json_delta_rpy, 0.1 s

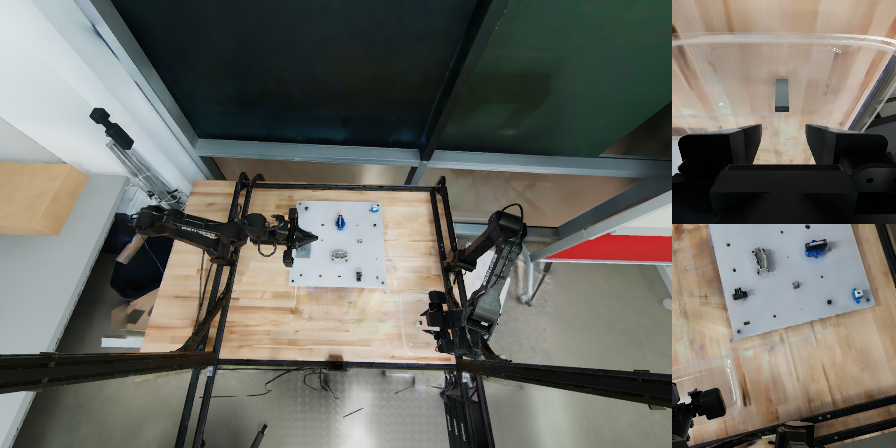R 159 232 86, 48 2 -87, -4 100 1, 44. Camera 475 318 1029, 0 -43 -90, -100 -3 1

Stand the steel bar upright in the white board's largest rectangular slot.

{"arm": {"position": {"x": -1.1, "y": -0.2, "z": -0.9}, "grip": 0.53}}
